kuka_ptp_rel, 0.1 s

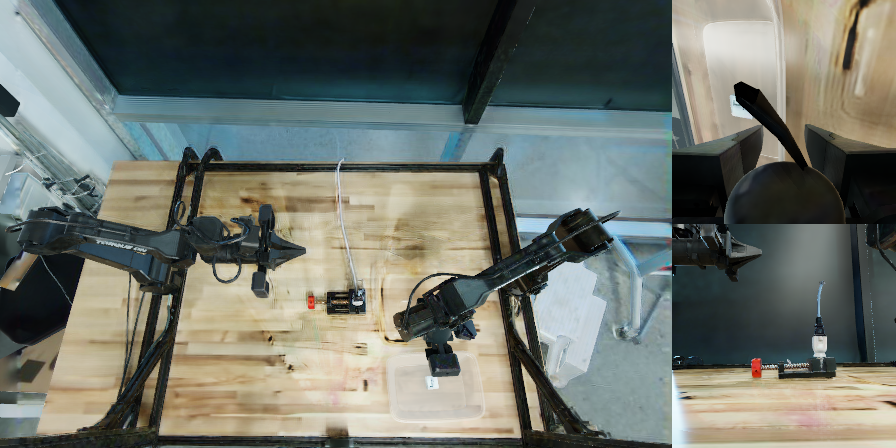R joints 24 92 54 -44 -20 -157, 244 174 66, -2 37 -93, 4 -93 -37, 34. Camera 466 297 1042, 1 -42 -91, -100 -1 0

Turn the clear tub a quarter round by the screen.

PTP_REL {A1 -0.93, A2 -1.17, A3 1.20, A4 -2.71, A5 -0.15, A6 -0.92}
GRIP(35.0)
